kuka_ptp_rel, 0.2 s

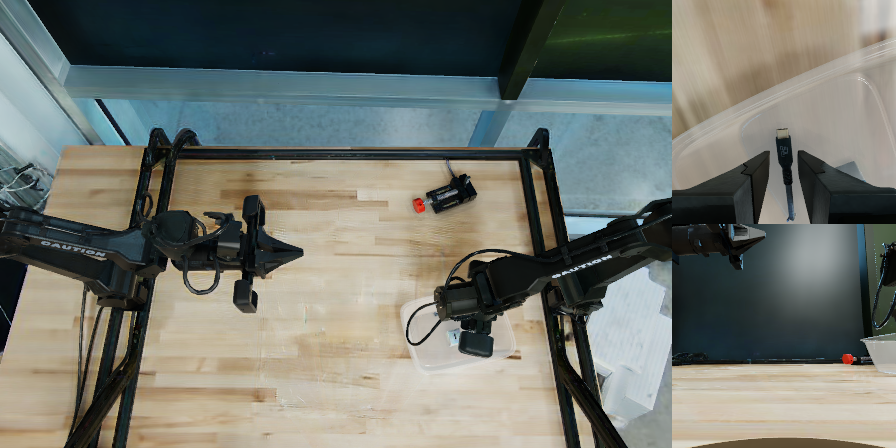R joints 10 83 38 -45 1 23, 199 33 20, 2 -2 -100, 22 97 -1, 20. Camera 477 294 1032, 0 -42 -91, -100 0 0

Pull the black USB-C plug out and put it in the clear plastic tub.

GRIP(20.3)
